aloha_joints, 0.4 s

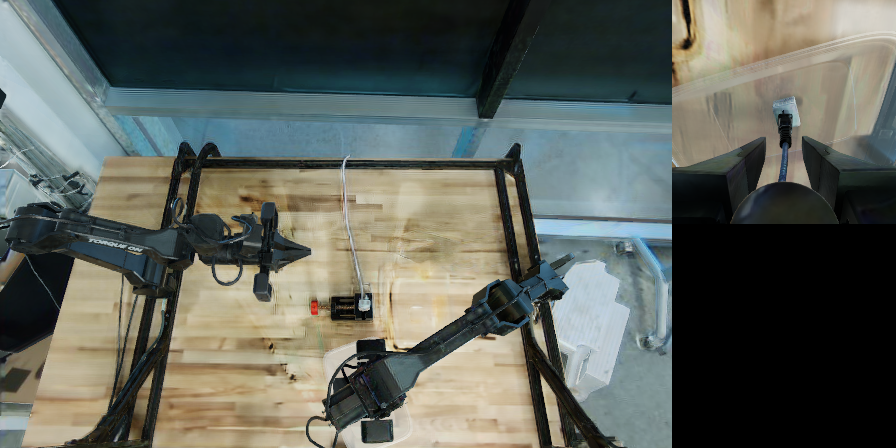R joints 31 138 127 -78 1 28, 406 242 77, 3 0 -100, -6 100 0, 30. Camera 474 301 1034, 1 -42 -91, -100 -2 -1
[0.542, 2.406, 2.217, -1.355, 0.015, 0.484, 0.38]

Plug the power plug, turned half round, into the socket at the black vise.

[0.541, 2.411, 2.190, -1.324, 0.016, 0.489, 0.38]
